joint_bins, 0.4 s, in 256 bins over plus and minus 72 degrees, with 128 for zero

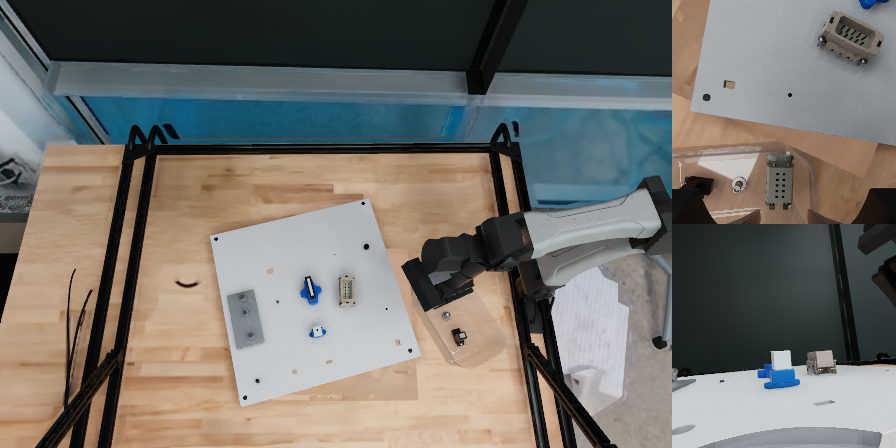R joints 6 67 52 -54 -2 -19, 216 15 103, 34 7 -94, 42 -90 8, 40. Camera 452 307 1060, -2 -41 -91, -100 1 2

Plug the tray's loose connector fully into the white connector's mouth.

129 132 112 149 131 133 138
